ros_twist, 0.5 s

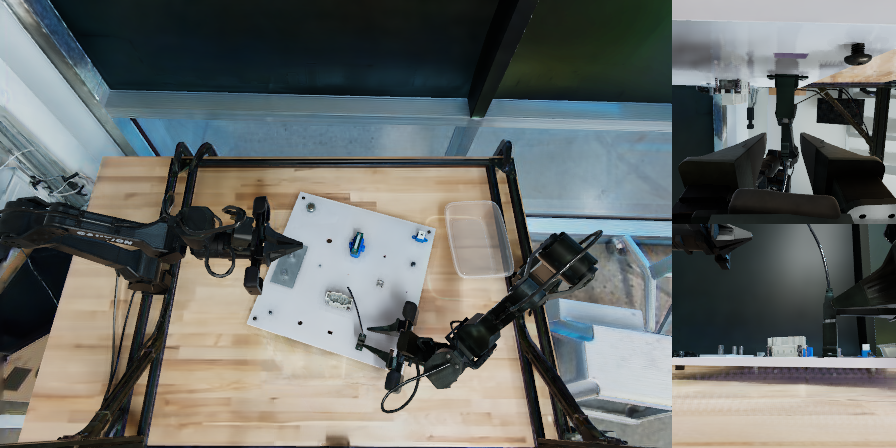R 395 137 90, 91 -30 -28, 31 95 -2, 32. Camera 465 299 1009, 0 -43 -90, -100 1 -1

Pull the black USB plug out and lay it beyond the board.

twist: {linear: {x: 0.025, y: -0.007, z: -0.006}, angular: {x: 0.00, y: 0.00, z: -0.01}}
gripper: {position: 0.028}
